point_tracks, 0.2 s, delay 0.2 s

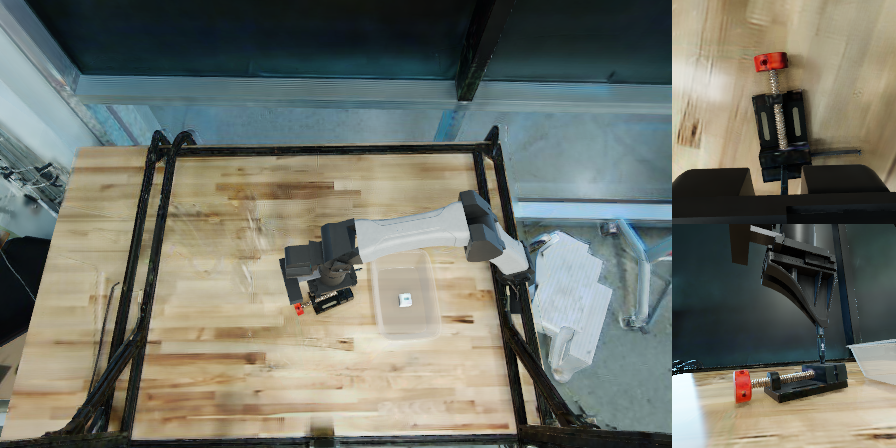R 24 128 972, -9 42 90, -29 -88 38, 5. Camera 1043, 0 -40 -92
0: (353.3, 262.4, 0.864)
1: (348.1, 285.8, 0.967)
2: (344.7, 275.4, 0.977)

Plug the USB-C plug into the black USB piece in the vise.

0: (352.2, 263.7, 0.870)
1: (348.0, 285.6, 0.975)
2: (345.3, 277.4, 0.983)
